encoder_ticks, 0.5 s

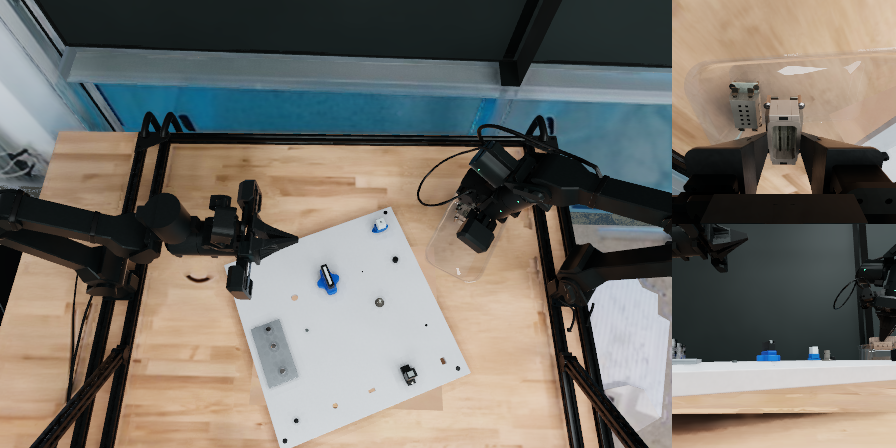R joints -36 66 41 -47 -1 -4, 192 -133 88, 26 -17 -95, 53 85 0, 27. Camera 456 314 1014, 2 -42 -91, -100 -3 -1
1644,2804,2519,1511,2036,2006,27

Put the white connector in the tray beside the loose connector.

1645,2828,2450,1604,2036,2010,14
